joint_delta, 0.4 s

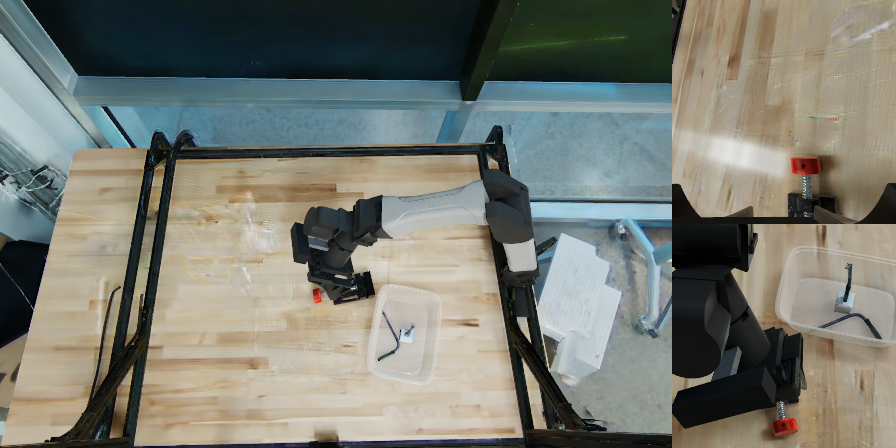R joints -4 115 88 -35 -25 0, 447 41 83, 45 40 -80, 14 -92 -38, 52. Camera 446 319 1074, -1 -40 -92, -100 1 0

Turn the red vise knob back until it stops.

R445570463681344531499
